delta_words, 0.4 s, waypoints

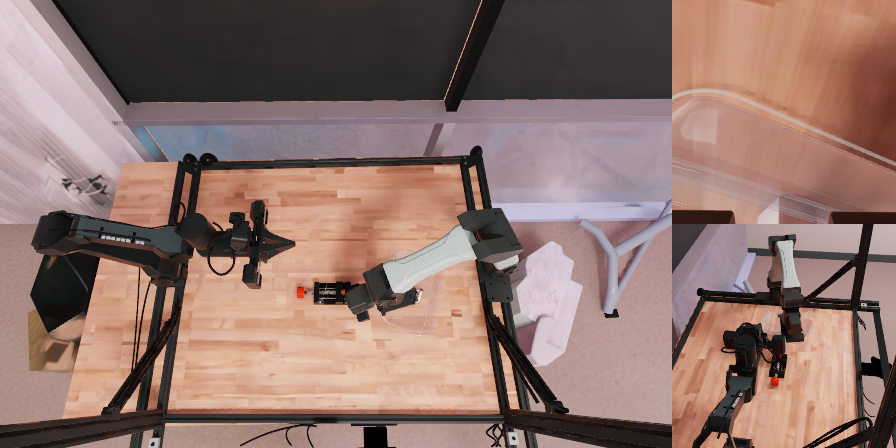R 216 1023 237, 32 94 7, -23 0 97, 8. Camera 1067, 0 92 39, 100 0 0

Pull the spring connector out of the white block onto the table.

R right 1 up 50 away 1 tipnear 2 tipleft 9 close 8
